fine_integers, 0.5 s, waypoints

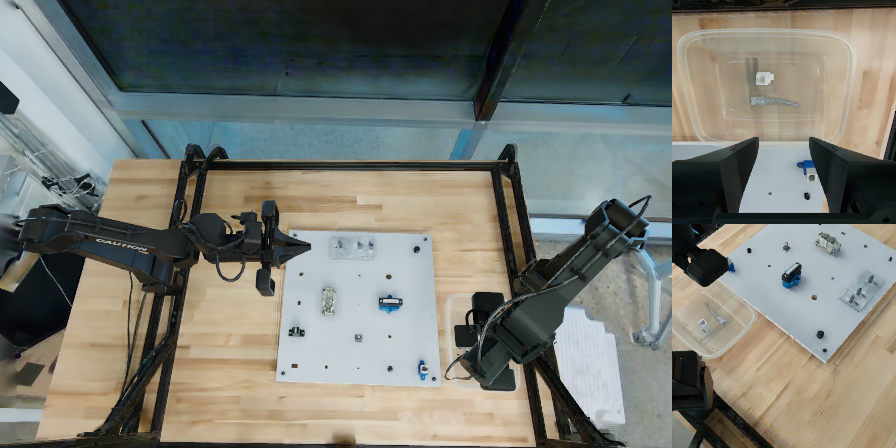R 171 161 136, 0 -1 -100, 2 100 -1, 49. Camera 469 298 1038, 2 -42 -91, -100 -2 -1
17064,16111,13649,334,31413,-89,4929

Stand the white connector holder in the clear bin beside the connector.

18154,16802,14296,308,31396,-136,4962
